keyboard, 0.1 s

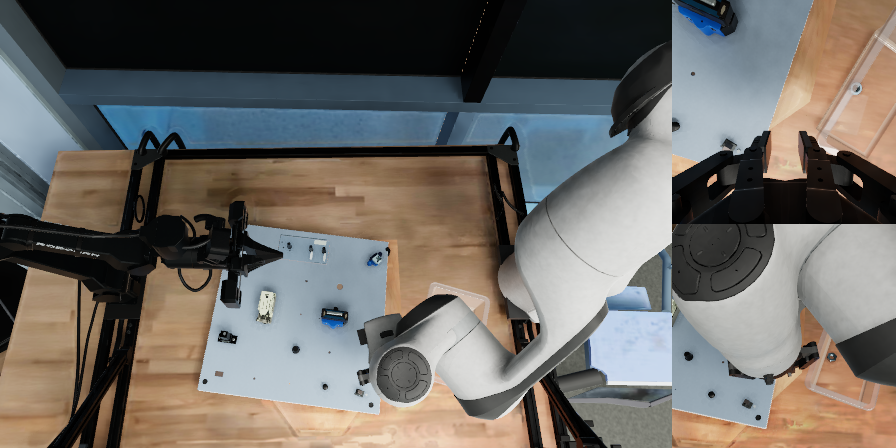R 117 949 108, 8 99 14, 96 -11 24, 26. Camera 1070, 1 92 40, 100 -1 0

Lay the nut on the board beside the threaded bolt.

> d7 r3 w5 k1 q4 l1
